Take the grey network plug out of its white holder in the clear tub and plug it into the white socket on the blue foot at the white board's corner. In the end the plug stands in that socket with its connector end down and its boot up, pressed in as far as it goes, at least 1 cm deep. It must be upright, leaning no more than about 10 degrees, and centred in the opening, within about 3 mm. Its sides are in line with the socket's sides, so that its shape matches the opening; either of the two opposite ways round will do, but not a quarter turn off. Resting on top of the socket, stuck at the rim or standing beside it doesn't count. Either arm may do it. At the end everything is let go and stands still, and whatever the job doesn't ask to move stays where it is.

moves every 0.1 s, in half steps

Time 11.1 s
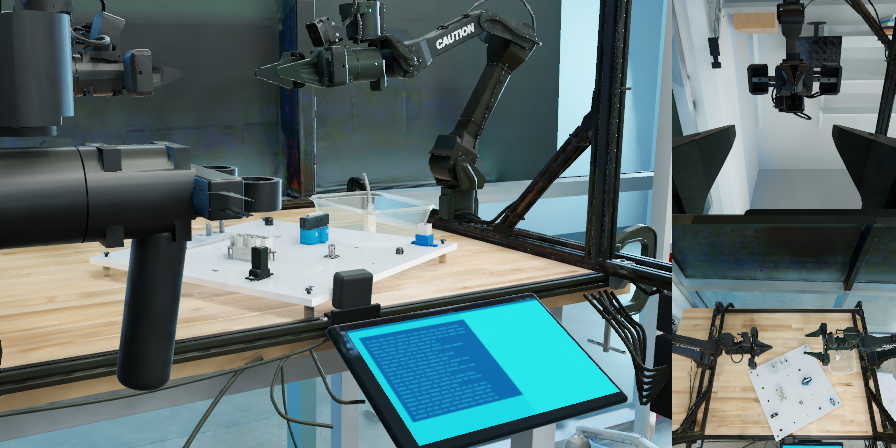C510 R474497563412508453547499412080

R513514511505500491495
R526526522508502483495
R539540530512504475488
R546544536513504471490
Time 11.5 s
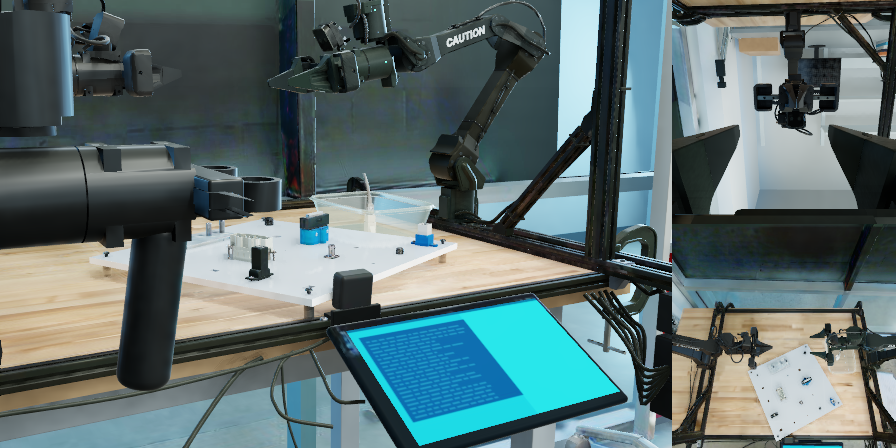C510 R480502567413522455546498411071

R537536529512502477494
R537532529510502477490
R543538532513502473491
R537532529512502477494
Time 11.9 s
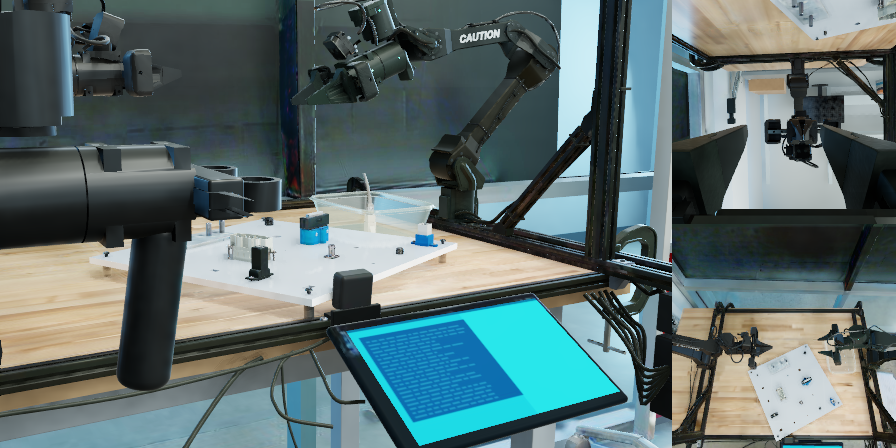C510 R488510574418541460543498410060

R537534529510502479490
R543538532512502475490
R537534527510502477494
R537532529512502477490
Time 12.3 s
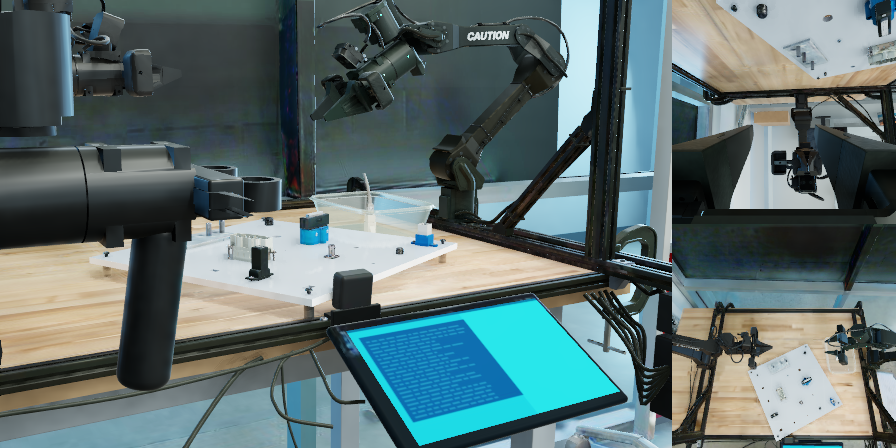C510 R495516579425556465542498409049

R543538534513504473491
R537532529512502477494
R537534527510502477490
R543540532512502475491
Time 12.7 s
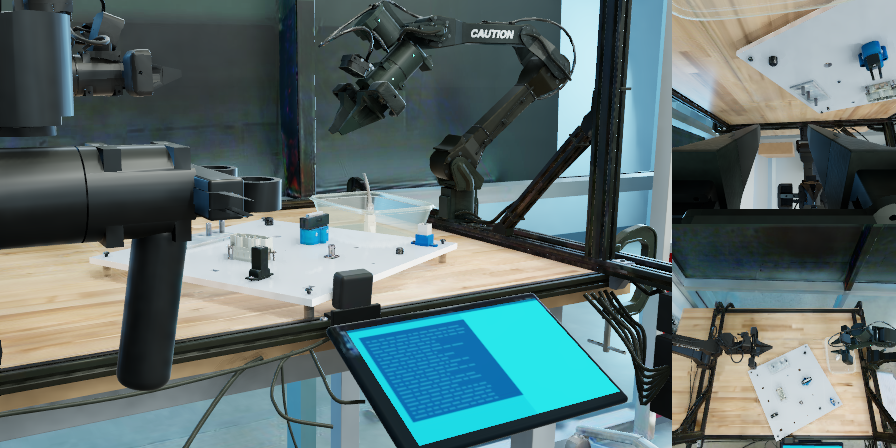C510 R504523586435571471540499408037

R539534526510502479494
R537532527510502479500
R537534527512502477500
R535534527512502477500
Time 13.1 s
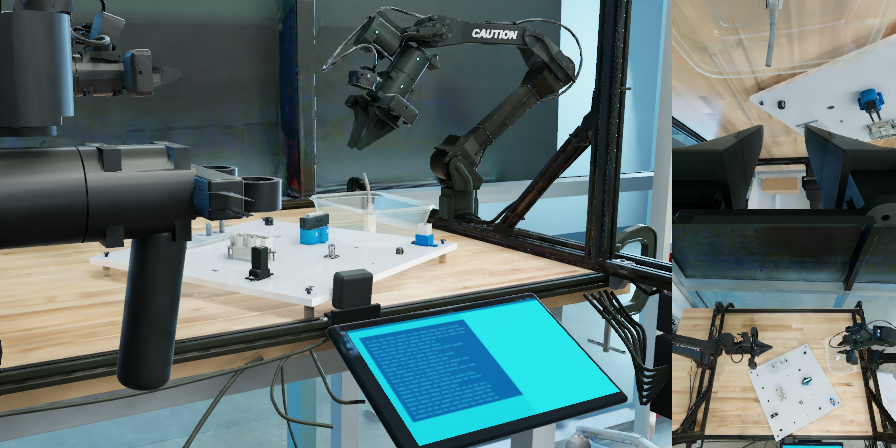C510 R511529591447582478538500408034

R519520514507502487500
R515516513505502489500
R515520513505502487500
R515520513505500487500
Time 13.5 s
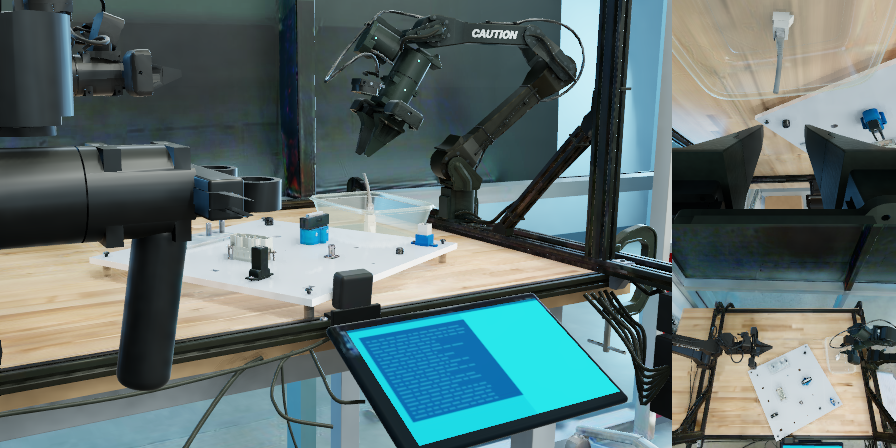C510 R515532594452586482537501407034

R515518511503500492500
R513514507503500494500
R509512505503500494500
R507510505503500494500
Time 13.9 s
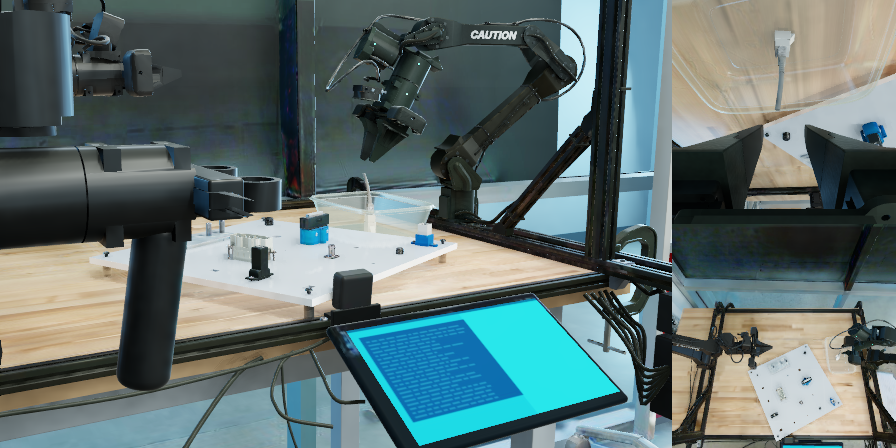C510 R517534595456588483537501407034

R509510507501502494500
R509510507501502494500
R507510505
R504506502
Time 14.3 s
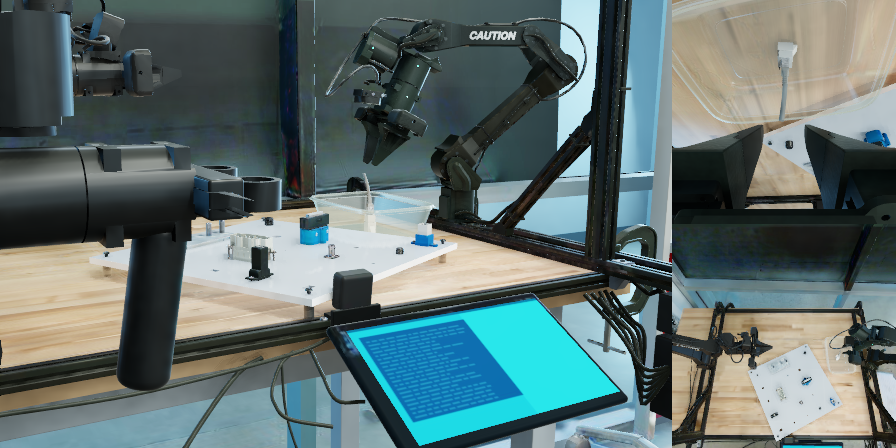C510 R518536596459590485536501407034

hold
hold
hold
R498522500502500498500
R498542498
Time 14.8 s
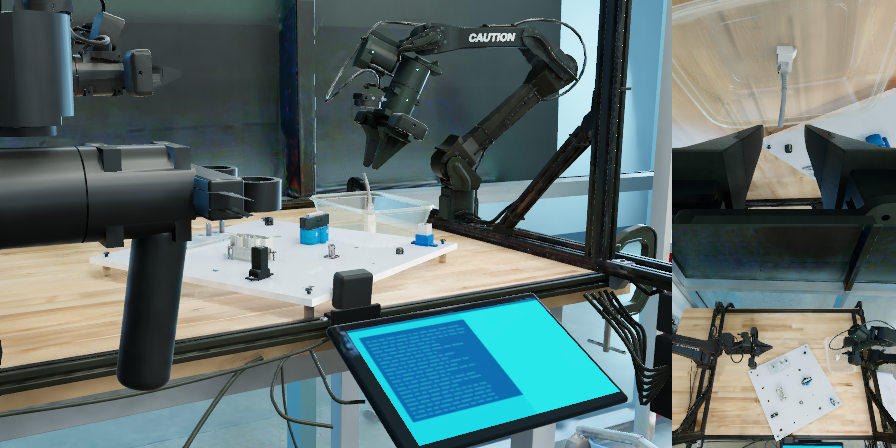C510 R518539596459590485537501407034

R498558498
R498556500
R498540500
R500532500
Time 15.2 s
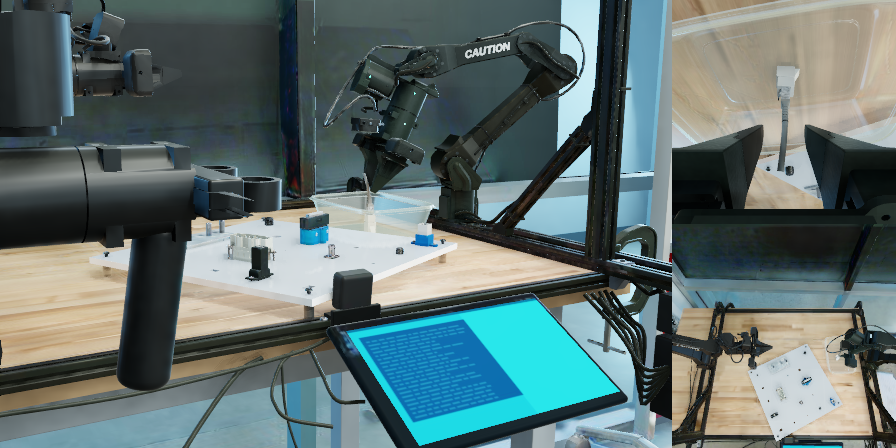C510 R518549596460591486536501407034

R500532500
R500528500
R500520500
R500518500
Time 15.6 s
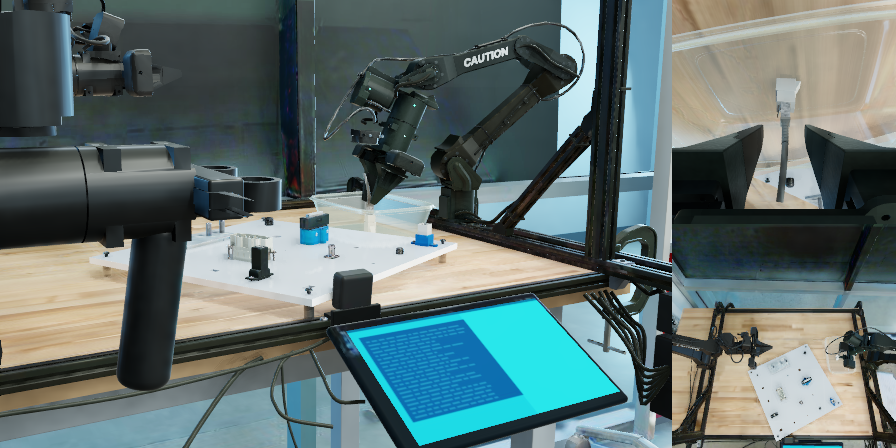C510 R518554596460591486536501407034

R500512500
R500508500
R500504500500500498467
R500502500500500498467
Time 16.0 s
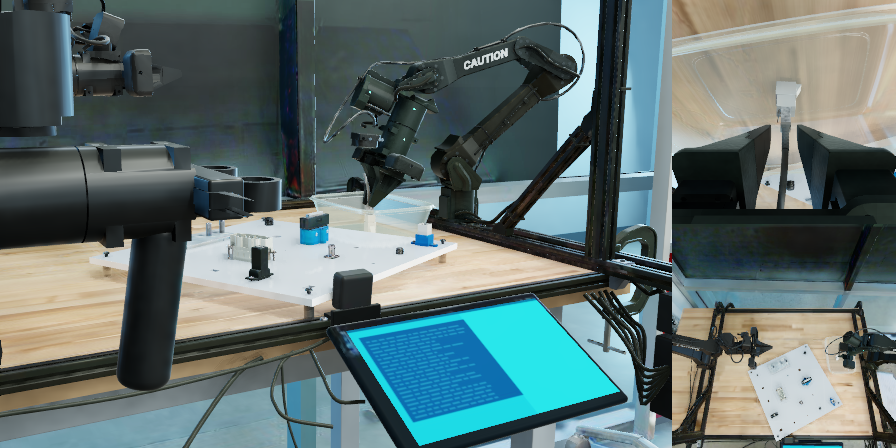C510 R517555596460590485536501407015

R500500500500500500480
R500498500500500502493
R502500500500500500493
R502502500500500500493
R500498500
R500492500
R502486500
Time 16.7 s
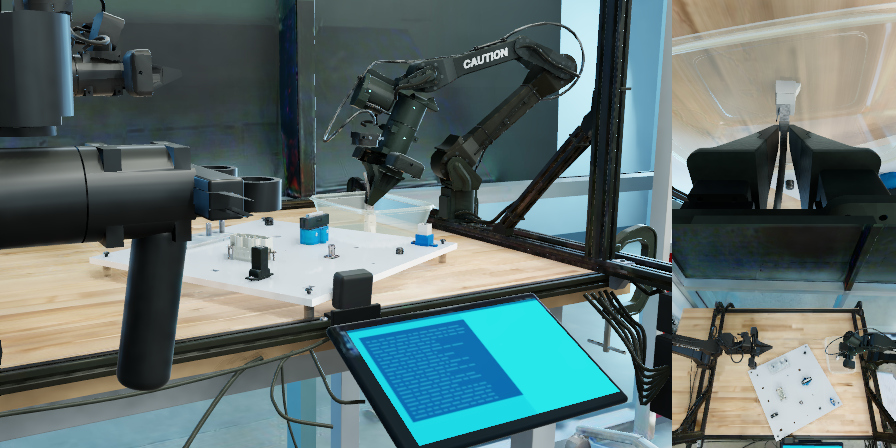C510 R518554596460591486536501407008

R502482500
R500488500
hold
hold
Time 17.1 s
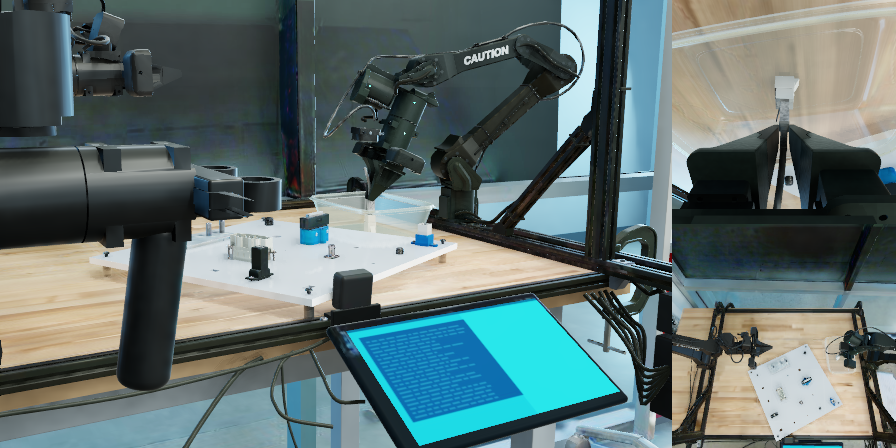C510 R518552596461591486537501407008

hold
R500480496
R501460494
R510438463500490500494
R518428436502480500494
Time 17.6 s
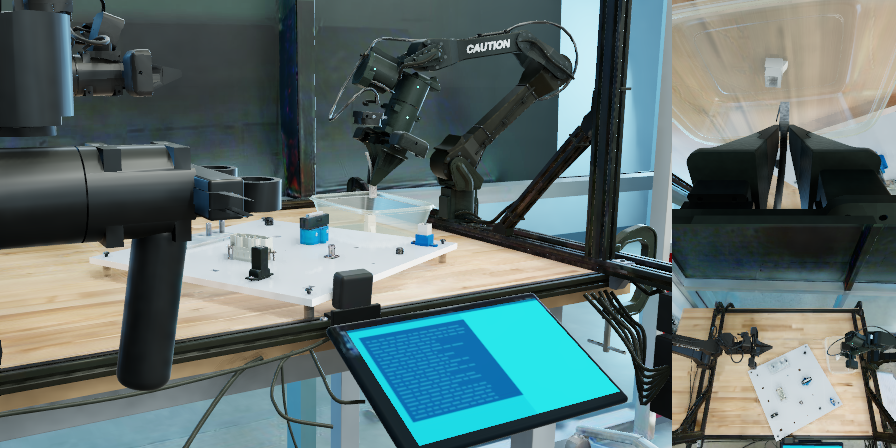C510 R519543591461591484541501409008

R521446426504478500494
R521470430504480500493
R520480432504482500494
R512486459502490500494
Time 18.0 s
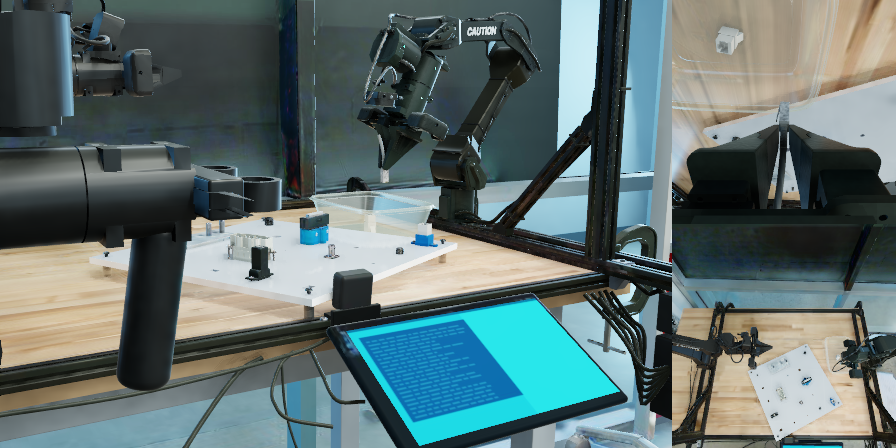C510 R523536578464591481553504415008

R512492457502488500494
R517496442502486500494
R521496428502482500494
R512498457502490500494
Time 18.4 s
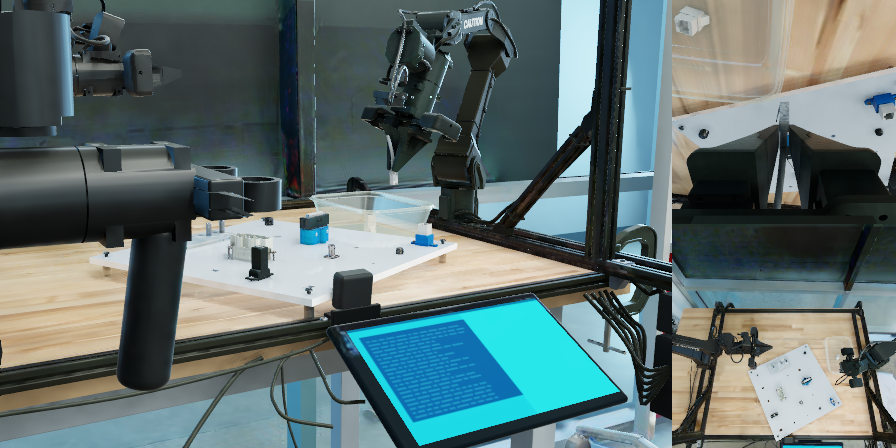C510 R526536567466592480561505421008

R512500457502488500494
R517504442502484502494
R521504428502482502494
R512502455502490500494
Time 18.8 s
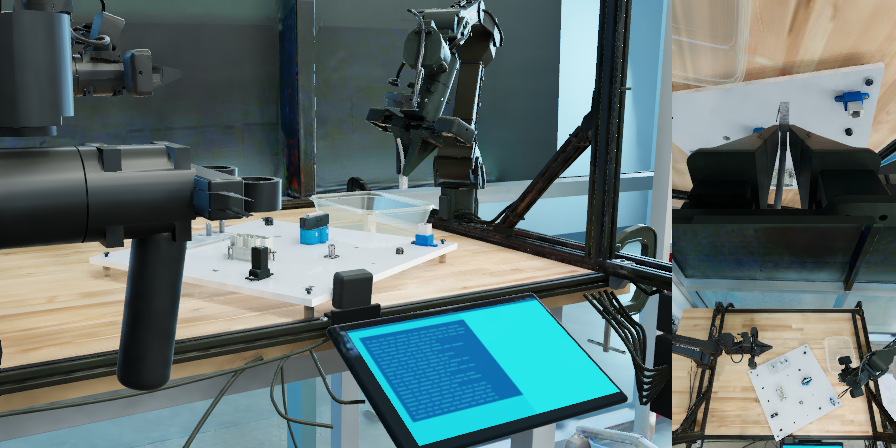C510 R529537557468592478569507428008

R512506455502490500494
R517512442502484500494
R520512434502482500494
R510508457502490500494
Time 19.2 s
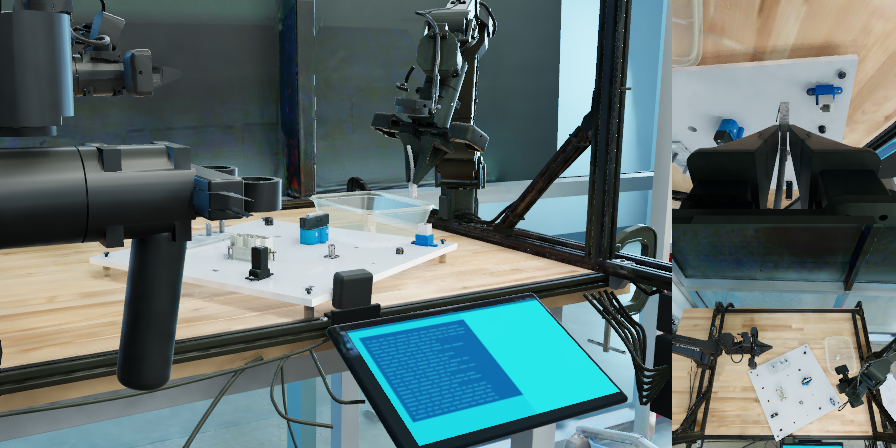C510 R532539546470592477575508435008

R509512465500490500494
R509516469502490500494
R511516469502490500494
R508514475502494500494
